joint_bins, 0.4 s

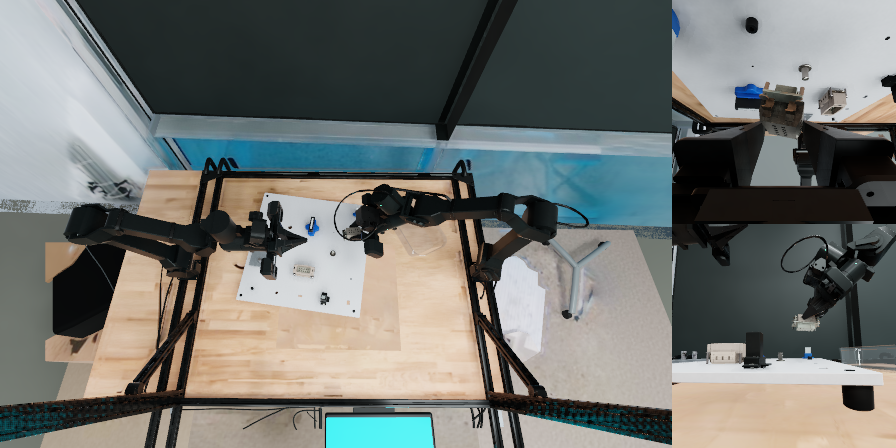R joints -18 90 52 -7 -14 -13, 409 -88 135, 73 2 -68, -3 100 0, 34. Camera 463 305 1038, 0 -42 -91, -100 -2 1

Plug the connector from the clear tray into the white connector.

160 156 152 138 161 159 0
